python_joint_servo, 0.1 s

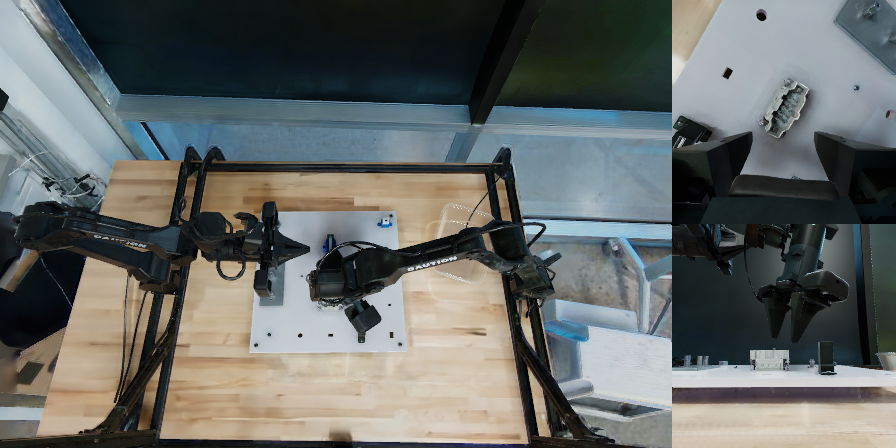R joints 7 122 100 -54 7 152, 469 39 91, 24 -8 -97, 53 -82 20, 59. Camera 476 293 1050, 0 -42 -91, -100 0 0
arm.servo_j([0.127, 2.129, 1.745, -0.937, 0.126, 2.661])
arm.gripper.move(0.059)

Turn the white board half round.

arm.servo_j([0.130, 2.154, 1.776, -0.945, 0.124, 2.663])
arm.gripper.move(0.060)
